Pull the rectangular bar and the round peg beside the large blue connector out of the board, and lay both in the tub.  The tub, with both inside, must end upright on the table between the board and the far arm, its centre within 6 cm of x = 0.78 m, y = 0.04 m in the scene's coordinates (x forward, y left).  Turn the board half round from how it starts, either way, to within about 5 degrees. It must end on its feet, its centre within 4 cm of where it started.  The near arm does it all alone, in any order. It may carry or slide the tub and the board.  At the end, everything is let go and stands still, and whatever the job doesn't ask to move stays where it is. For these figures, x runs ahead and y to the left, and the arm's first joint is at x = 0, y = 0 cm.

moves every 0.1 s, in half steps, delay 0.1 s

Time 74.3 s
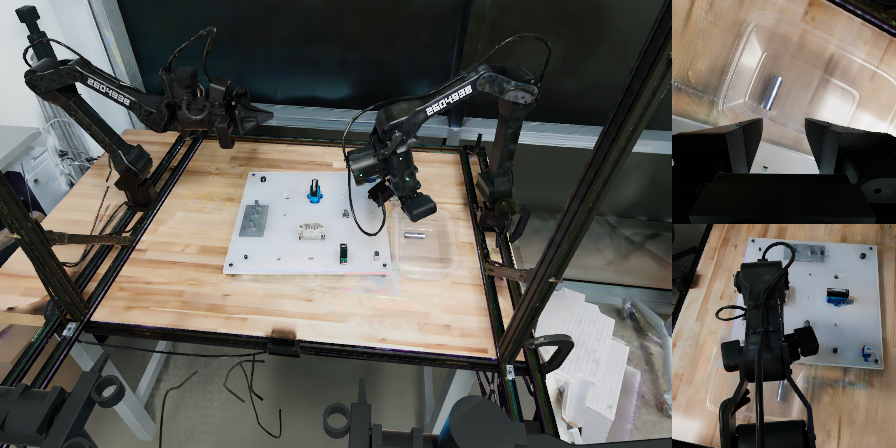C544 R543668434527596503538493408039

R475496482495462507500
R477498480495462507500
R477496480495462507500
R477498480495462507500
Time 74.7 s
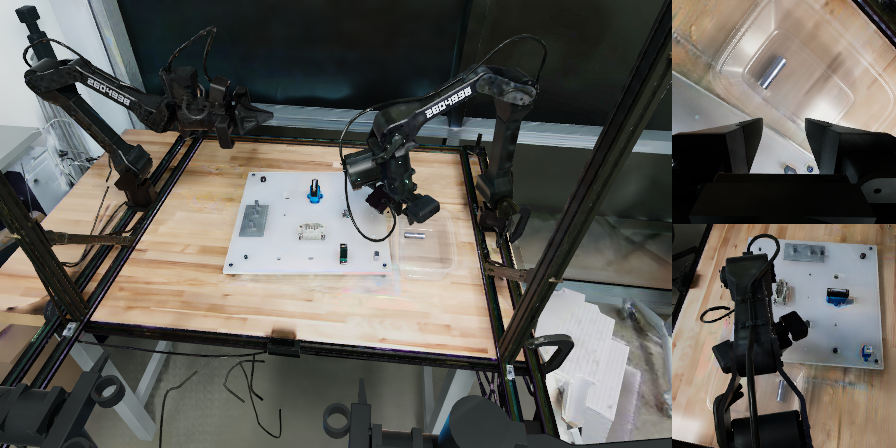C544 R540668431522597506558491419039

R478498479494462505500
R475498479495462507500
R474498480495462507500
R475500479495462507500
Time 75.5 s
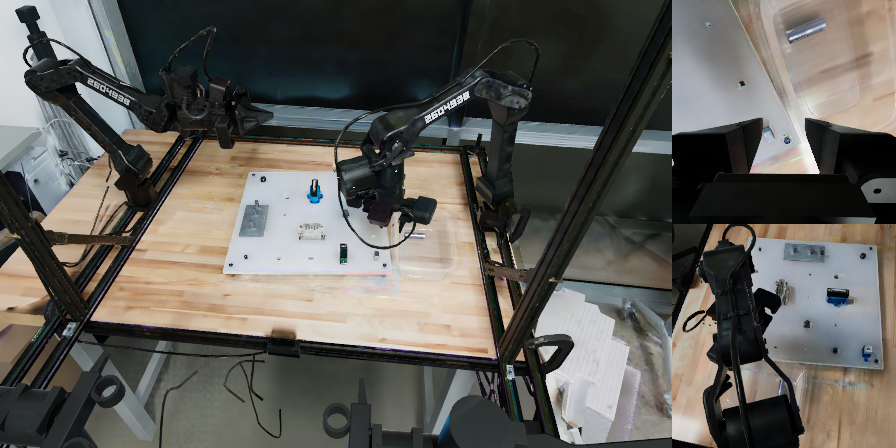C544 R530668422511599505593492463039

R475504479495462507500
R477512480495464507500
R481514482497468505500
R486512488497476502500
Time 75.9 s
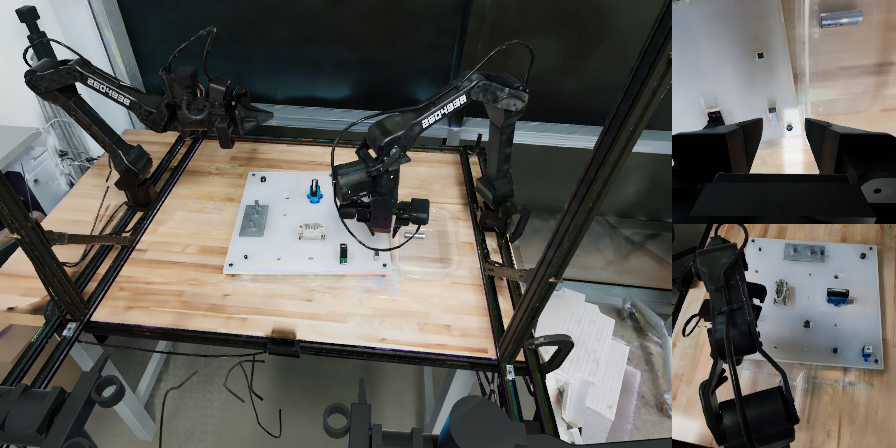C544 R526670418506600503599495488039

R491514492498484501500
R493514495498490501500
R495512497498494501500
R495510497498494501500
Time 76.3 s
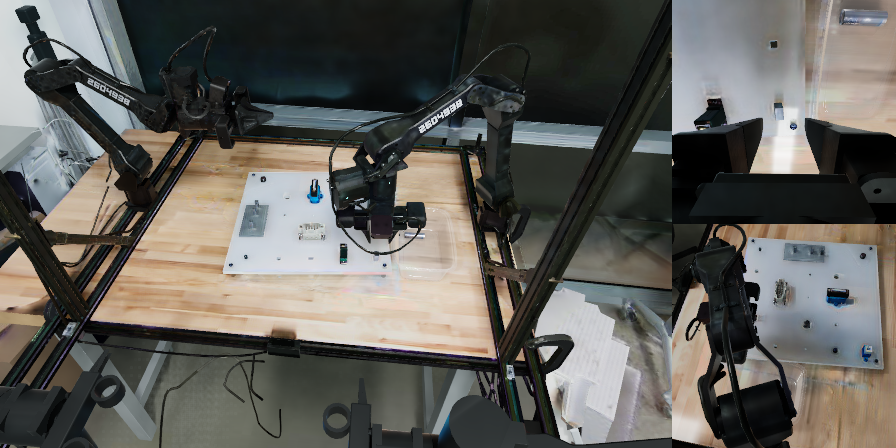C544 R524672416505600502600495496039

R496512495498494501500
R498512497498492501500
R498510497500494500500
R499504498
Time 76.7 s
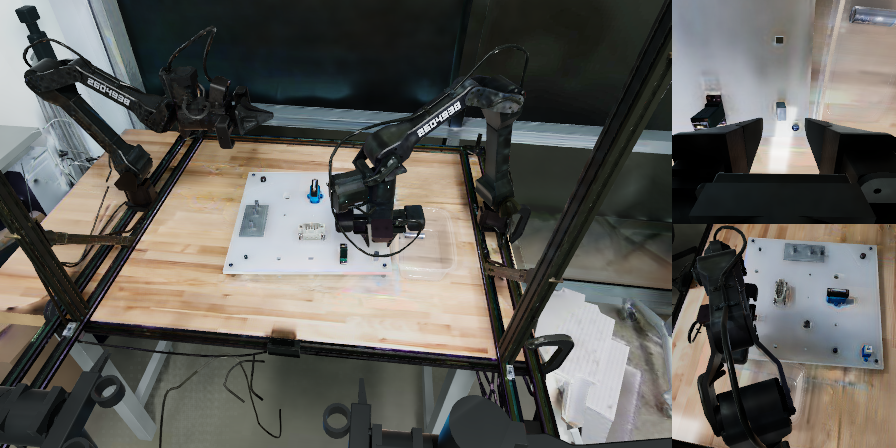C544 R524674416504600501600496501039

hold
hold
hold
R498514501
R497526500
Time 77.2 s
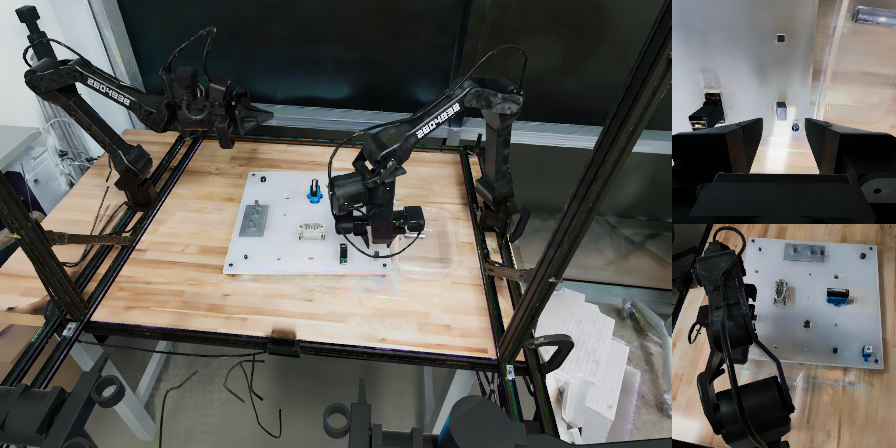C544 R524675415504600501600496502039

R499530498
R500520500
R500516500
R501516502
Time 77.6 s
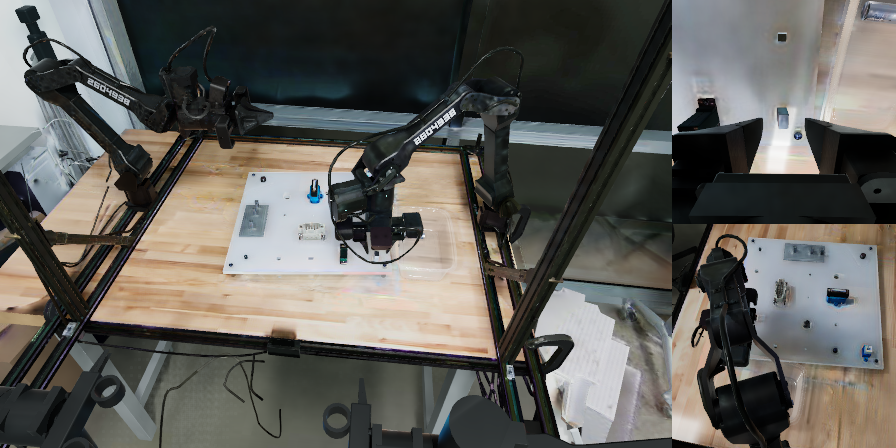C544 R523680415504600501600496502039

R500516500
R498512501
R500512500
R501512502
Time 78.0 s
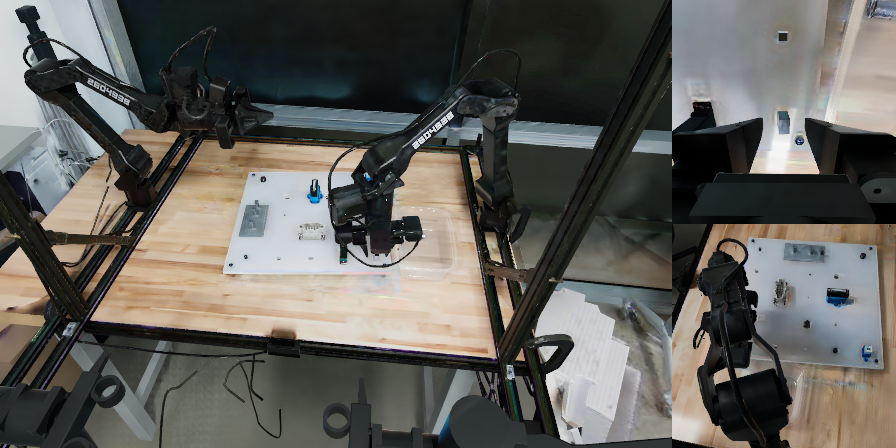C544 R523682415504600501600496502039

R501510502
R501504502500500500460
R500502500500500500460
R502502499500500500474
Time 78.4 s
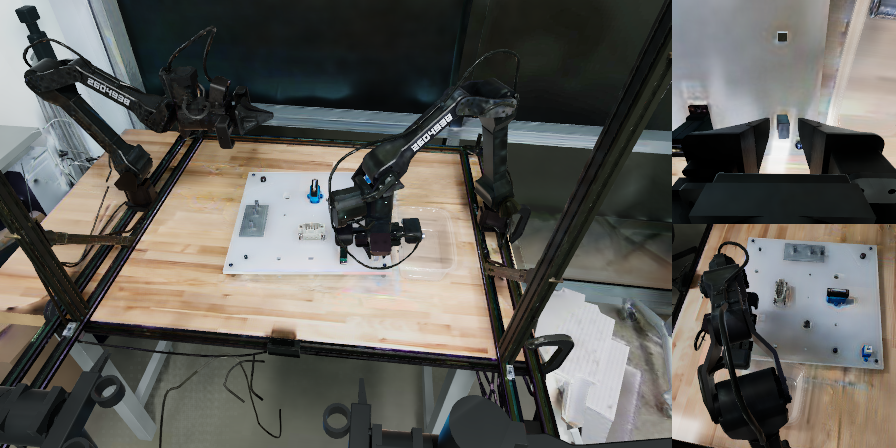C544 R523684416504600501600496501018

R502500499500500500490
R500500500500500500490
R501500502500500500490
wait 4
R500488500
R500476500
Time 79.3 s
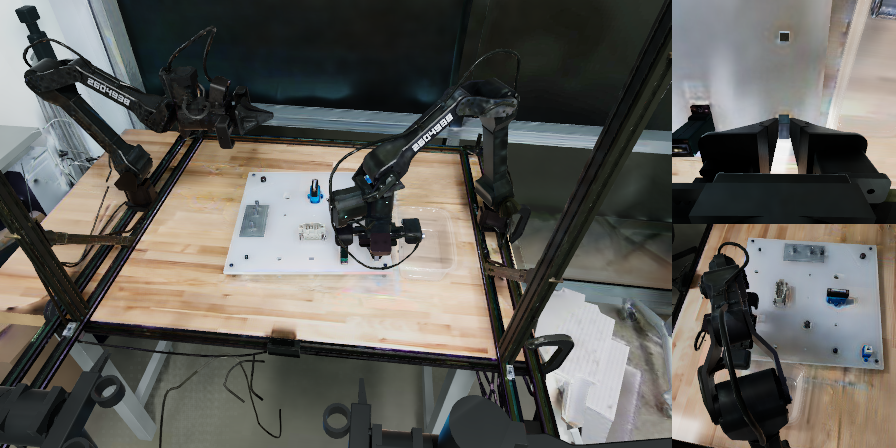C544 R523683415503600501600497502010

R499468498
R500466500
R500462500
R500460500
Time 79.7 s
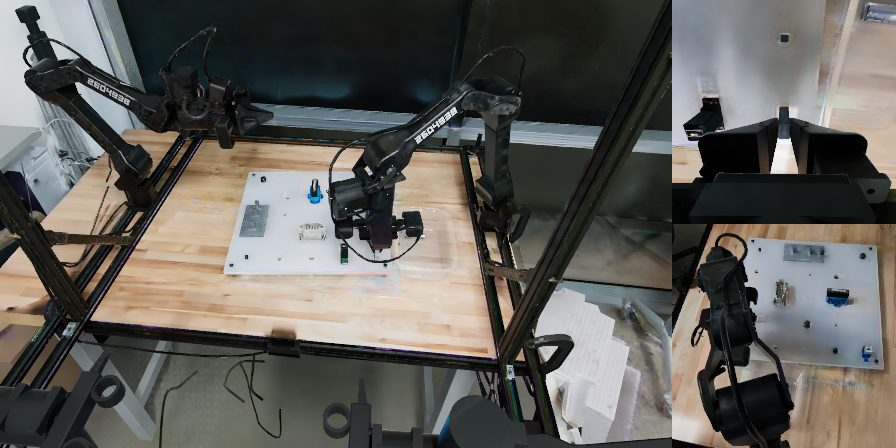C544 R523676416503600501600497502010

R500476500
R500492500
hold
hold
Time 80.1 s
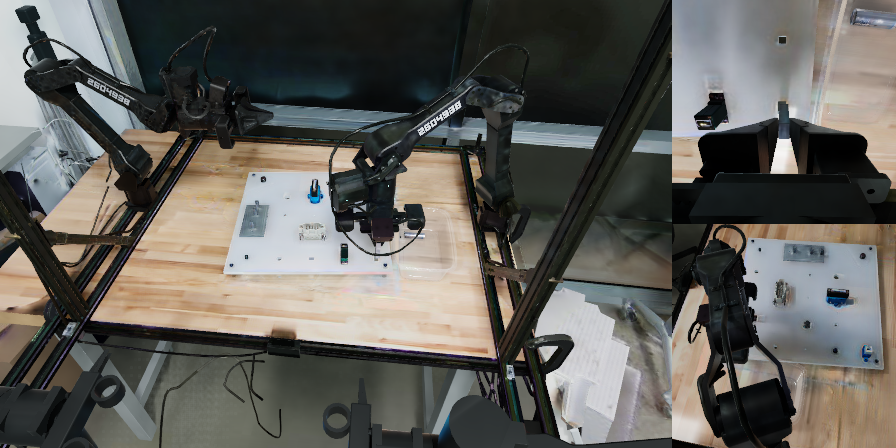C544 R524673416504600502600496502010

hold
R508470501492502499490
R519444505483502501490
R533446509473504501490
R543466512466504502490
R548486515464504500490
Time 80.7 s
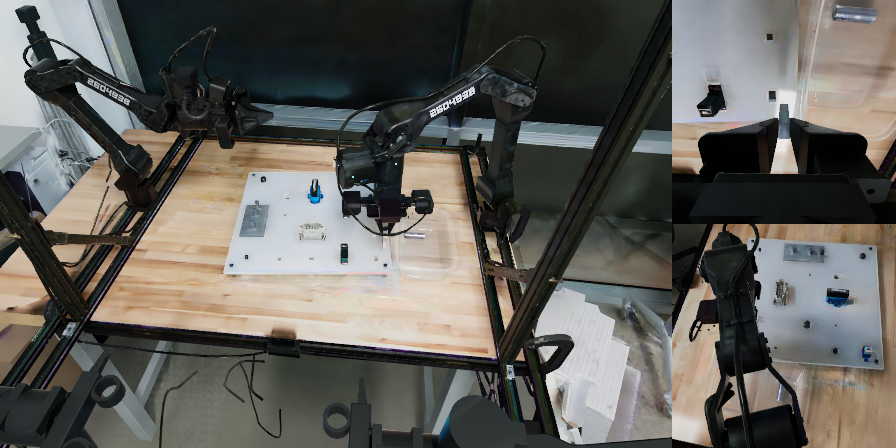C544 R528665417503599488600497499010

R548496515463504502490
R548502515464504500490
R550502514463504502490
R550510514464504503490
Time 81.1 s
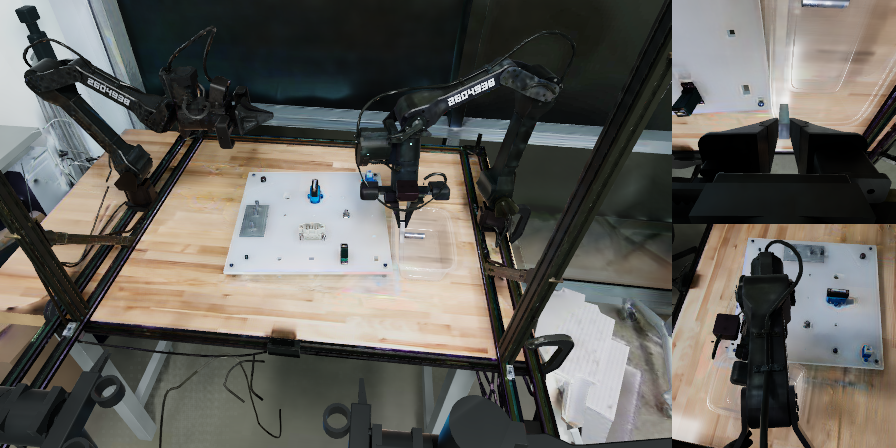C544 R538663420502593463600496496010

R548518515464504503490
R541536513468504502490
R534552511473502501490
R521562507483502501490
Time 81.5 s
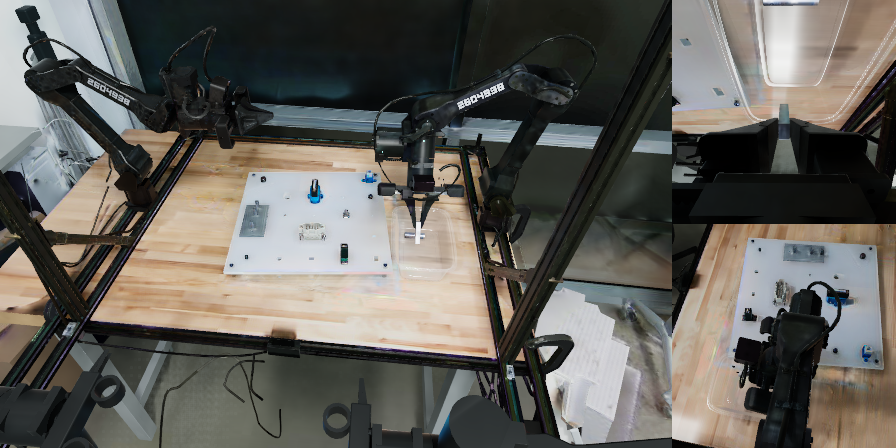C544 R548670423499580440600496493010

R510562503490502500490
R504560502
R504556502496500501490
R503532500
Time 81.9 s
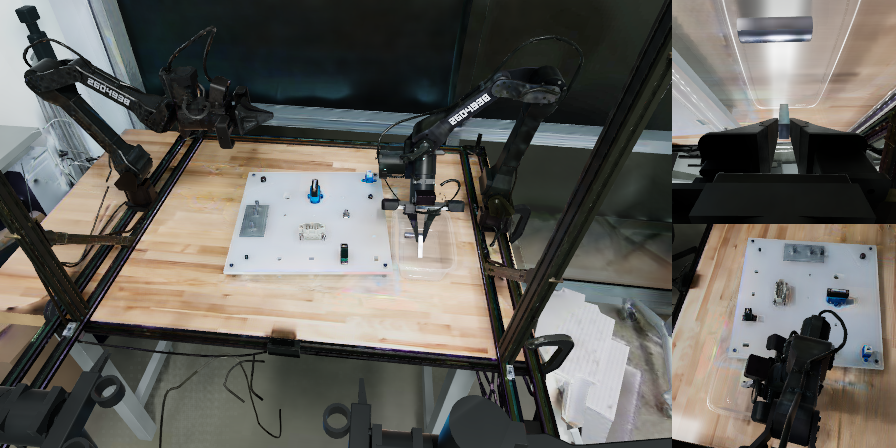C544 R549680423498577437600496492010

R502512499497500500524
R499500498499500498524
R500500500500500500520
hold
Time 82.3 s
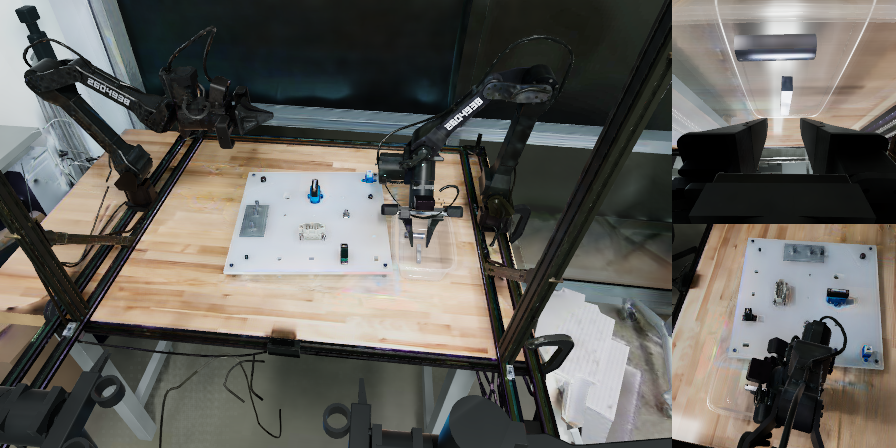C544 R549683423497577436600497492033

hold
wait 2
R500474500
R500452500
R500444500
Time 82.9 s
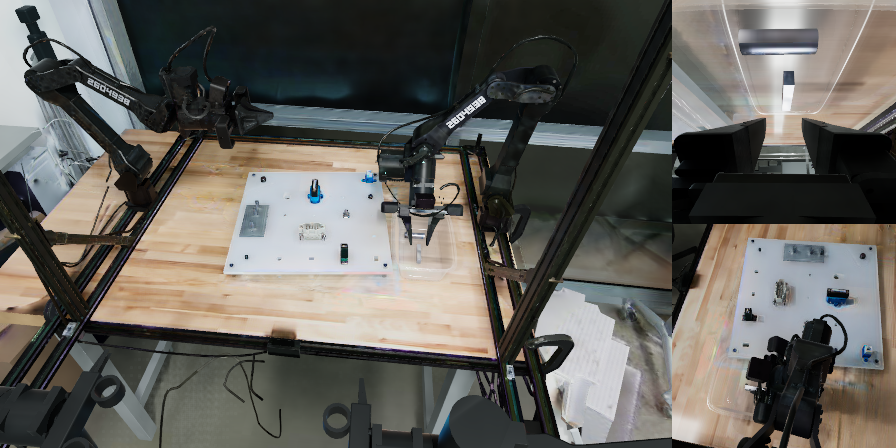C544 R549678423497577436600497493033

R500450500
R500470500
R500490500
hold
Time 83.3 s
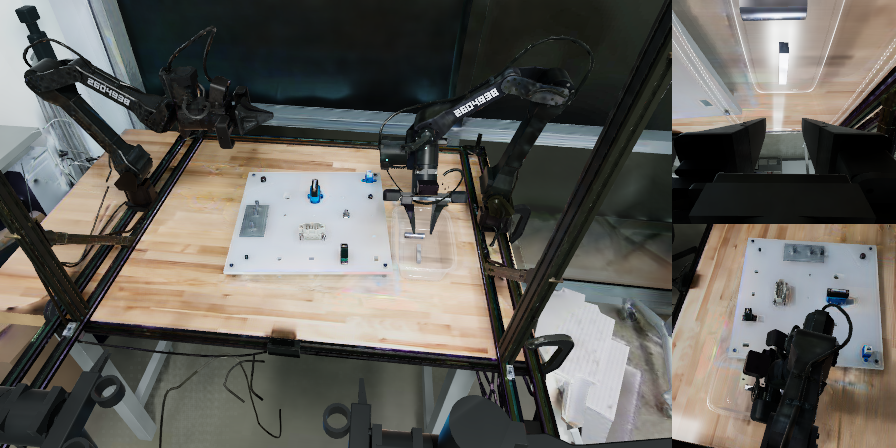C544 R549672423498577436600497493033

hold
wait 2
R484498518495500494500
R467496539490500487500
R474498531493500491500
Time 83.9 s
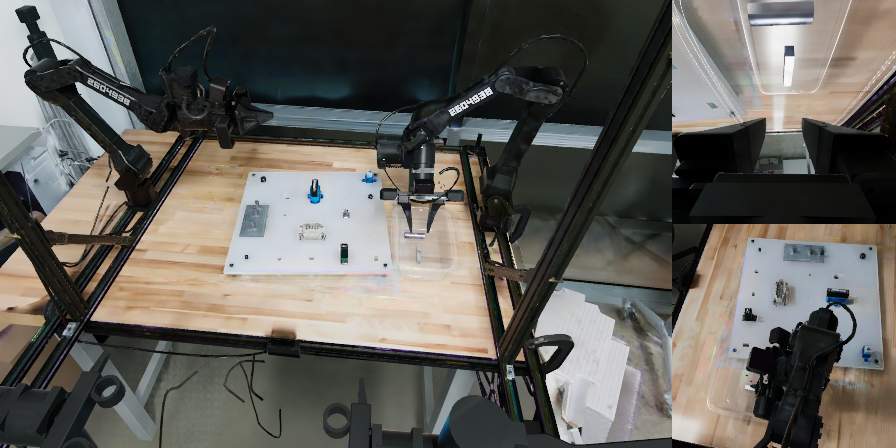C544 R546672427500575433599493492033

R479498525494500492500
R477498526493500491500
R474498531493500491500
R480498523494500492500
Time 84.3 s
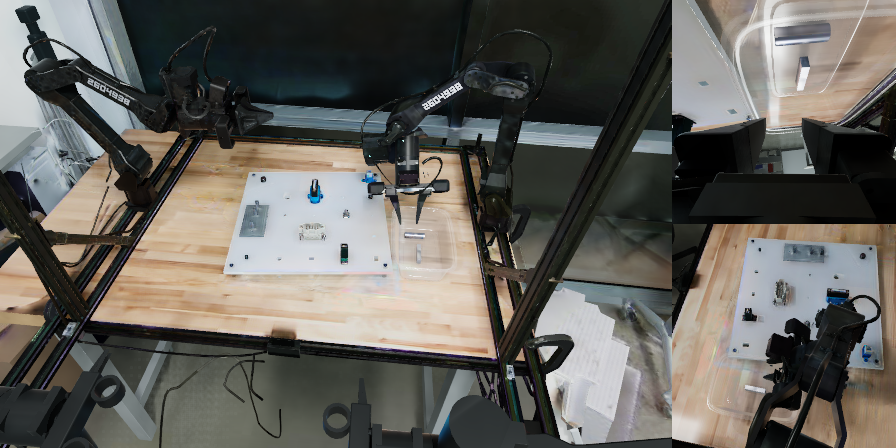C544 R541672432505571430599487493033

R487500516496502495500
R490500510496500495500
R489500512
R489498512498500497500
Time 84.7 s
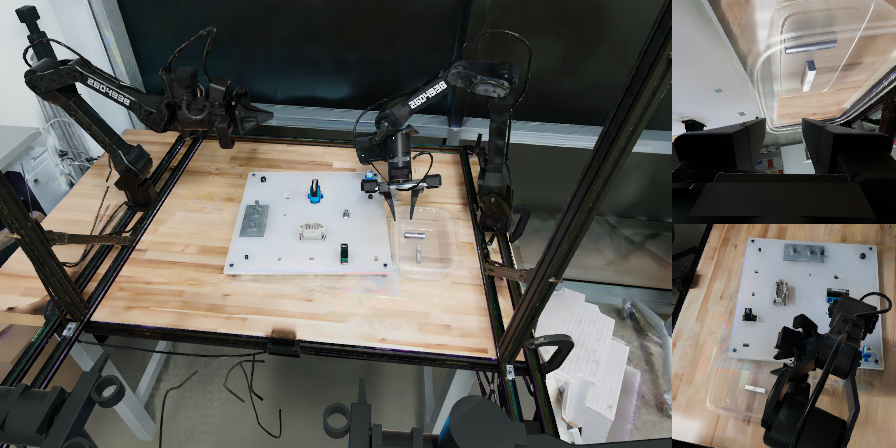C544 R539672435507569428598483493033

R490498510
R492500509498500497500
R493500511498500497500
R493500511498500497500
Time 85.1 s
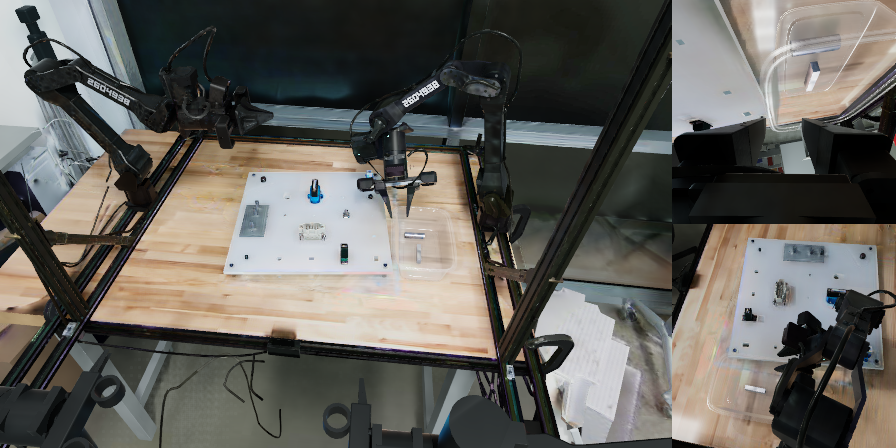C544 R537672437508568427598481493033

R495500507
hold
hold
hold
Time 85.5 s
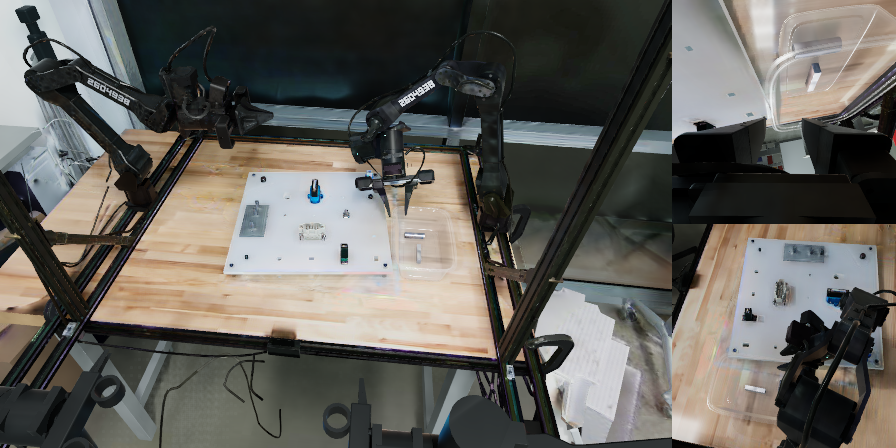C544 R537672438508568427598480493033

hold
R499514498
R497526500
R500530500
R500524500
R502518499
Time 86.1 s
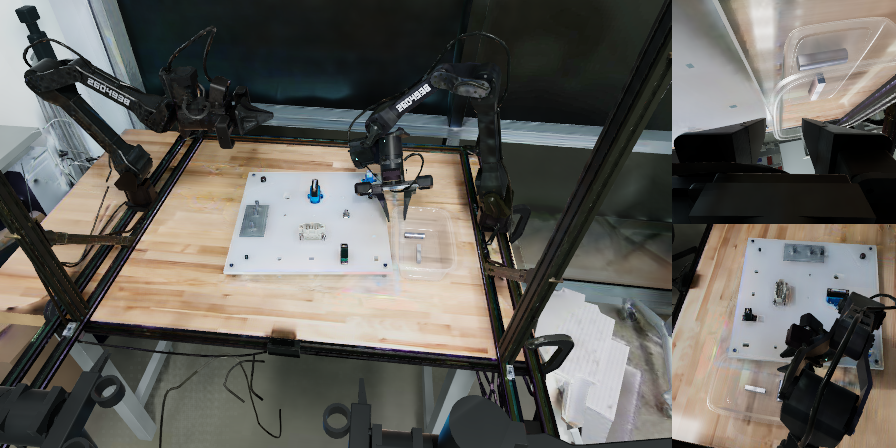C544 R537676438508568427598481493033

R502514499
R502514499
R500512500
R500512500
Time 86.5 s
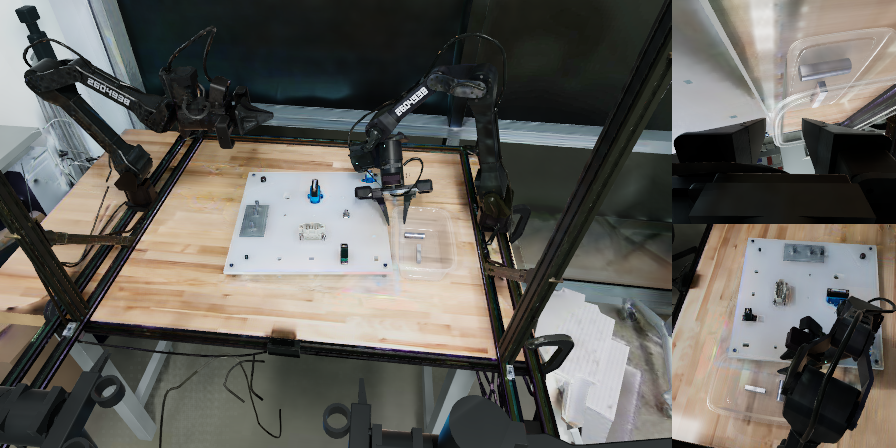C544 R537679438508568427598481493033

R500512500
R500510500
R502506499499502498466
R502502499499502498466
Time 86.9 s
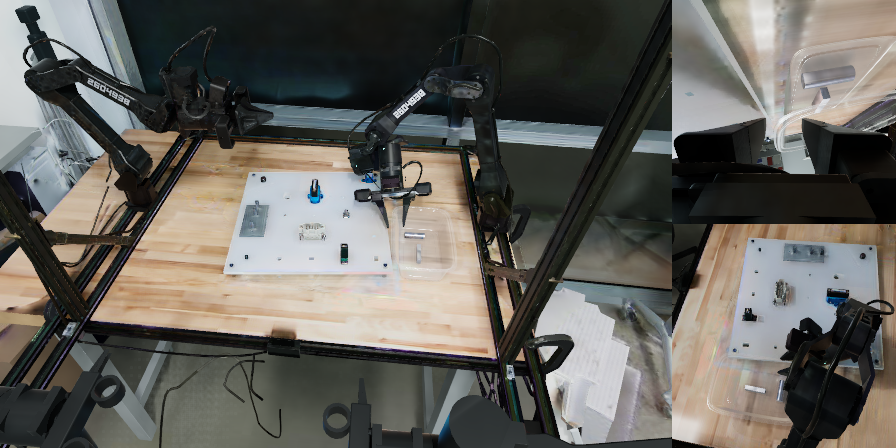C544 R537681438508568427598481493021

R502500499500500500479
R500500500500500500489
R500500500500500500490
R500500500500500500490
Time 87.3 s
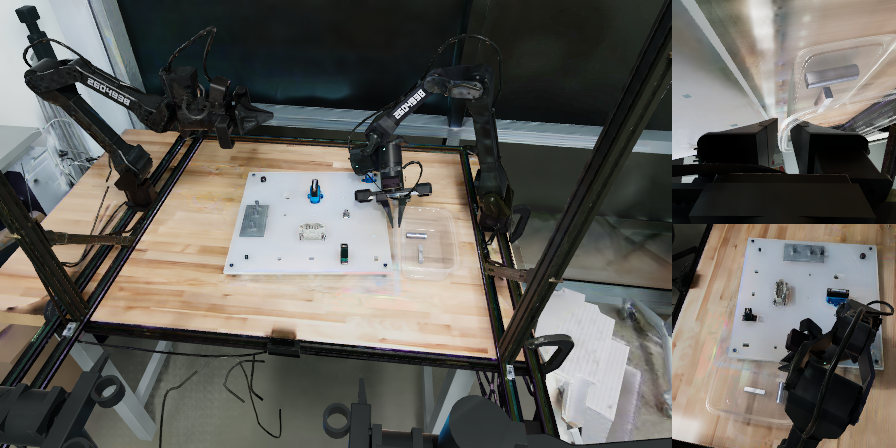C544 R537681438508567426598480492011

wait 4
R500484500500500487490
R500468500498500476490
R496454501497506467490
R493448501495512465491
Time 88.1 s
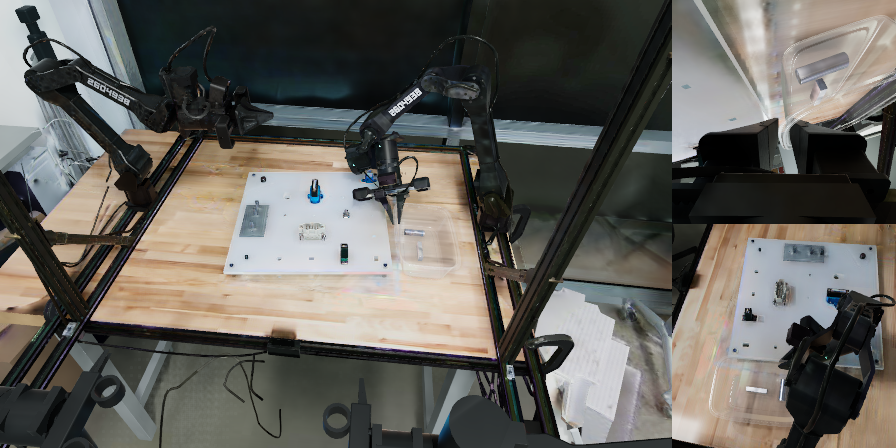C544 R536676438517565426594467492008

R487448500493524472492
R483450498493532478493
R480454498493536485493
R479456499494538489494
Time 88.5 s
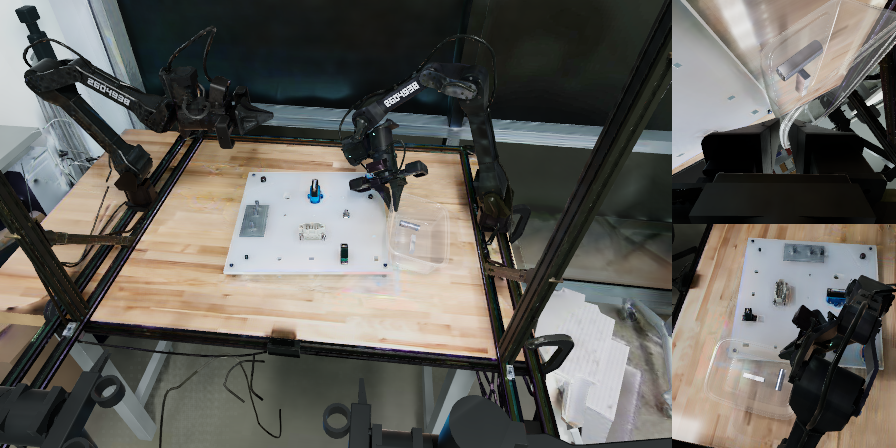C544 R534667438514560421585452479007

R479460499493540491494
R479460499494540492494
R480462498494538492494
R480462498495538494494
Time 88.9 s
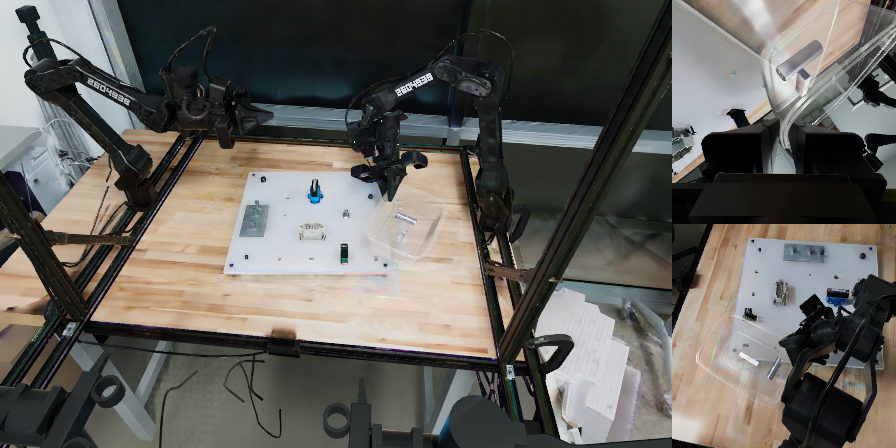C544 R529659438494556418572445457007

R484470500493532495494
R487476500495524497494
R494486499498512497494
R497494500
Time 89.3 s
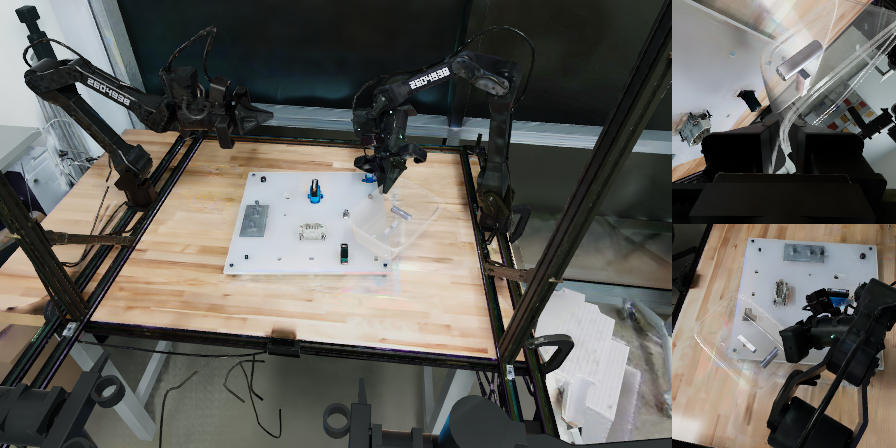C544 R526654438481555419561441447007

hold
hold
hold
R486498498500510503494
R472496497498520504494
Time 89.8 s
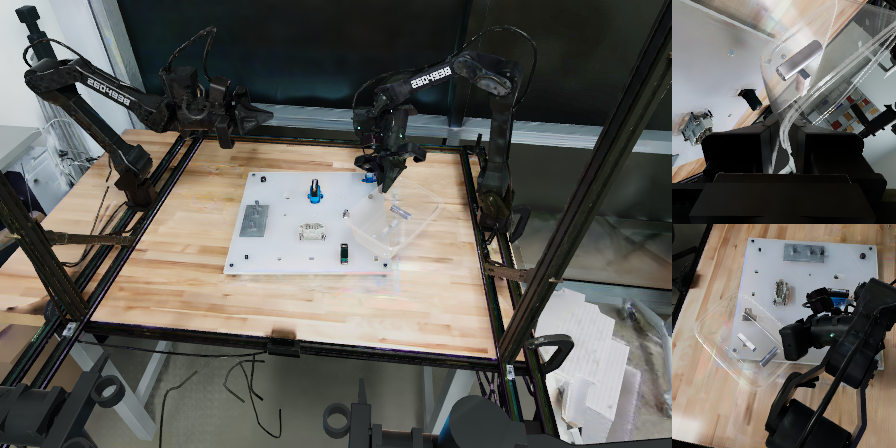C544 R526654438481555419561441446007

R455494495495530504494
R448492496494536505494
R444492494494540505494
R442492495495542504494
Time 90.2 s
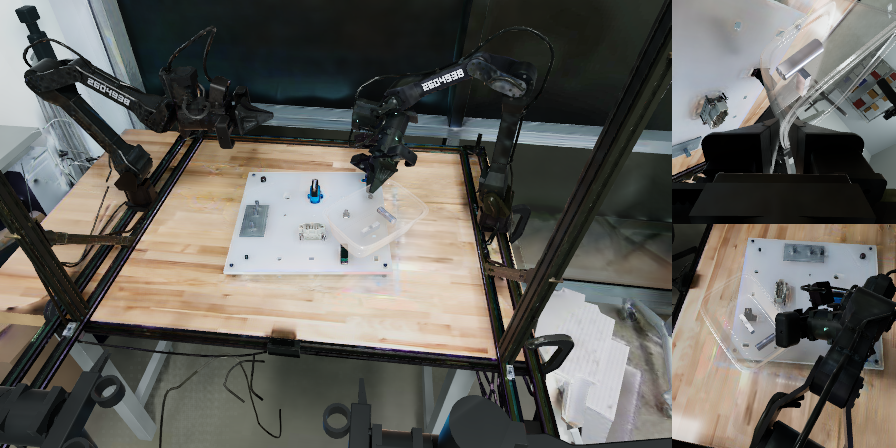C544 R517653437463553424550442435007

R444492494495540504494
R443492496495540504494
R443492496495540507494
R442492495495540507494
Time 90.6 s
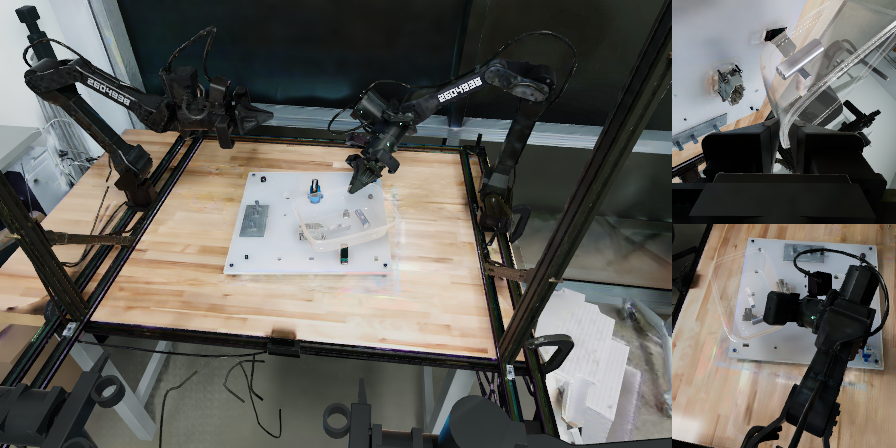C544 R506653437442551436531441425007

R445492495495542504494
R445492495495542504494
R442492498494542505494
R442492498495540507494
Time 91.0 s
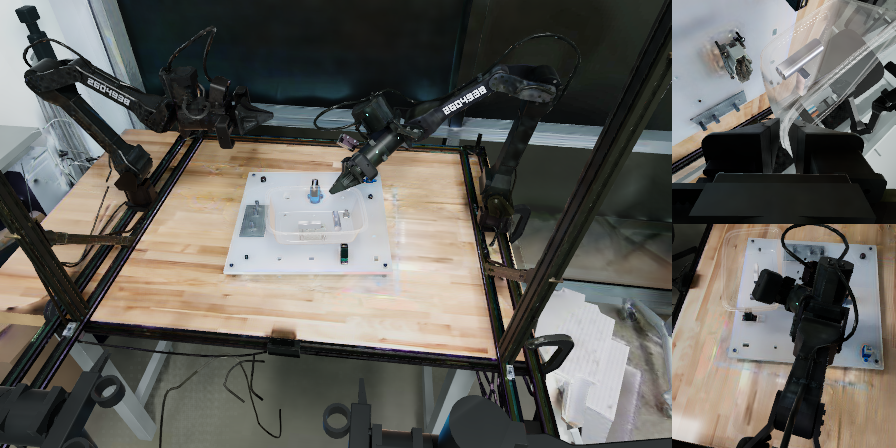C544 R493652436423547457508441420007

R436494497497540505494
R431494496497540505494
R426494500498534507494
R424498501501528507494
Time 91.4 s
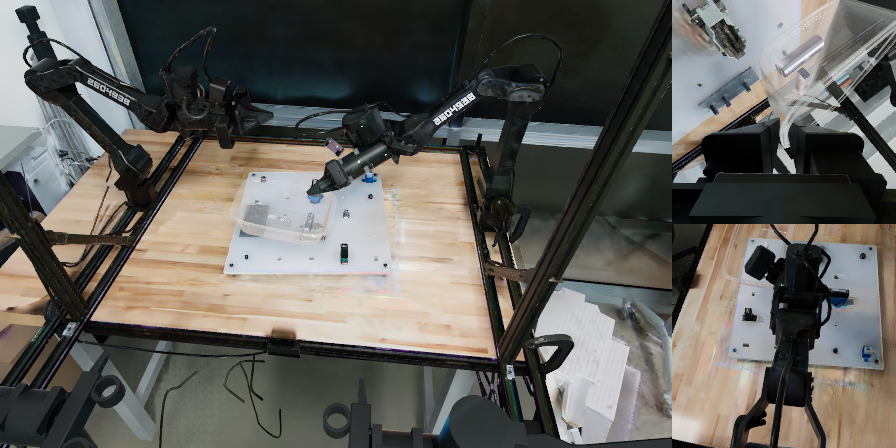C544 R480652435413545479488440421007

R424500501501524507494
R426502503503518508494
R426504503503516508494
R424502501503514508494
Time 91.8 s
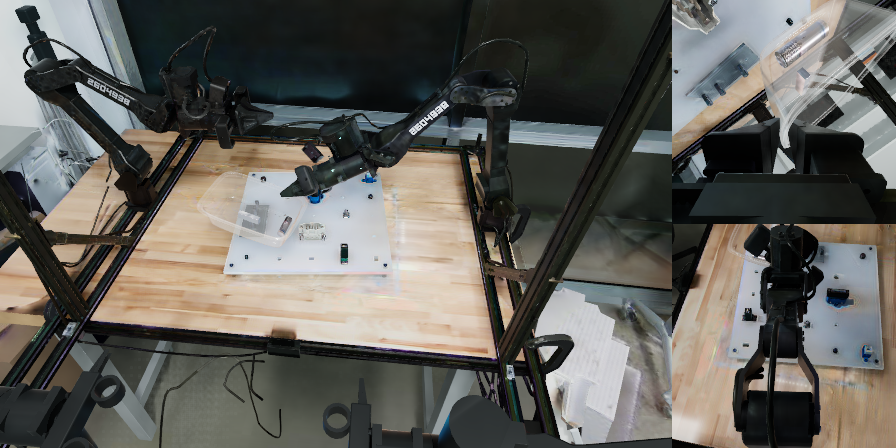C544 R465654436409542492480442421007

R448500503501510504494
R450500504502510503494
R436502503504510505494
R426504503505514506494
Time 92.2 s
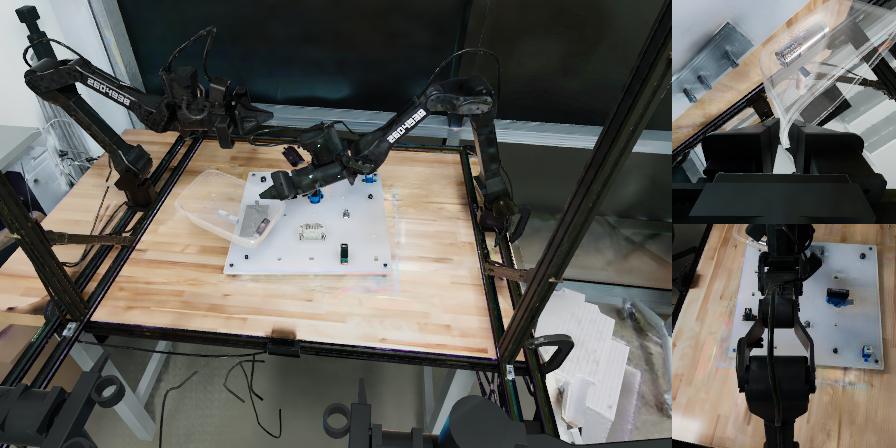C544 R453656436408540500476443421007

R450500501502510506494
R450500504504510505494
R436504503504512505494
R424504504505514506494
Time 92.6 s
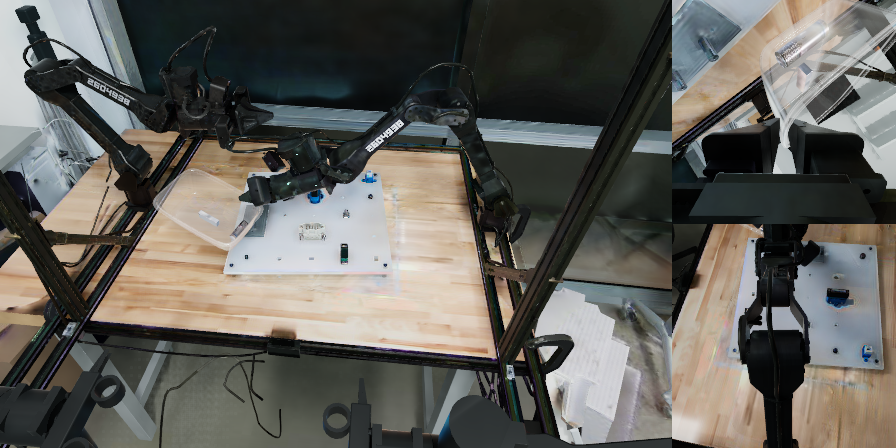C544 R441657436407537508472445421007

R454500503504510505494
R459518507512510496494
R449530510518514488494
R458526511517514489494
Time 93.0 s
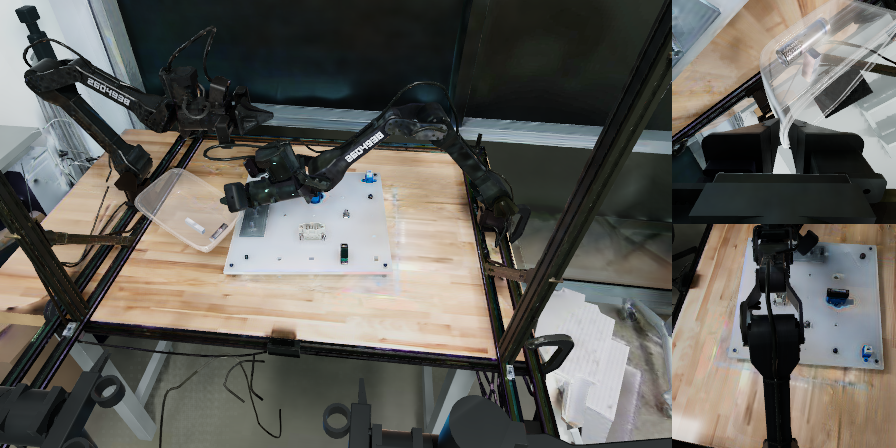C544 R432661437408537516466450420007

R473530511520512487494
R476538514525512483494
R477546526528514478494
R482544532528514478494
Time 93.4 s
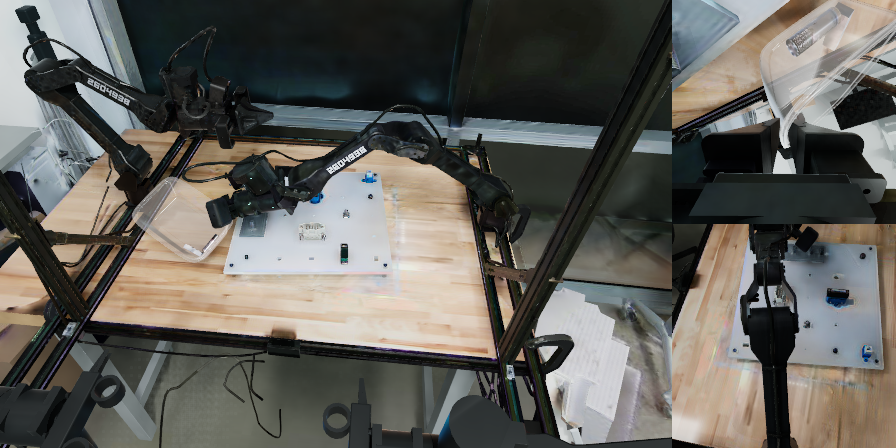C544 R426670440416544532453471417007

R487534536525512480493
R497538541525510480493
R503536539519508485492
R502530532514506486491
